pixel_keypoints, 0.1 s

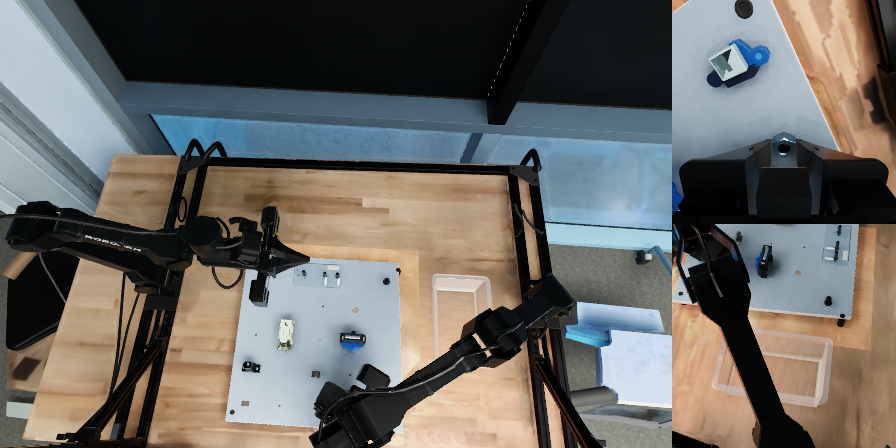R 30 394 911, -15 32 94, -50 79 -35, 18. Camera 1039, -2 -42 -91

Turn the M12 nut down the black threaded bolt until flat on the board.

R526786500521760503509795497
